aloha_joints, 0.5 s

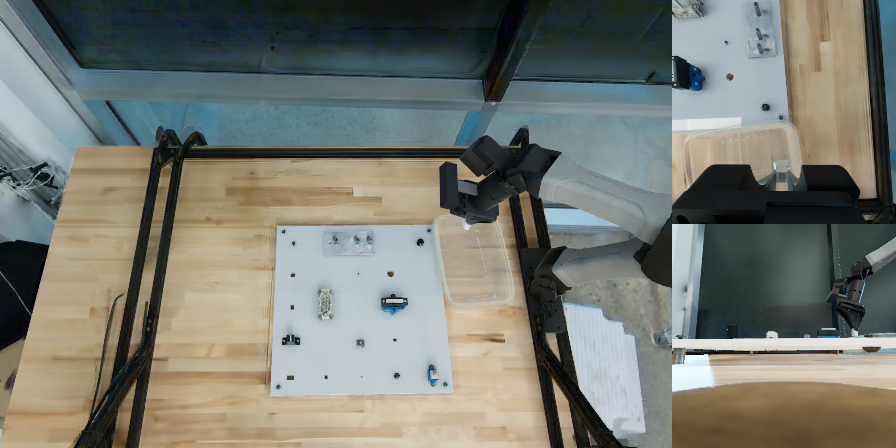R joints -40 71 53 -55 -11 -35, 172 -136 108, 33 -3 -94, -7 -100 0, 14. Camera 485 283 1040, -1 -40 -92, -100 0 1
[-0.707, 1.247, 0.923, -0.968, -0.194, -0.608, 0.19]

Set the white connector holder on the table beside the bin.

[-0.875, 1.465, 1.104, -0.931, -0.228, -0.679, 0.00]
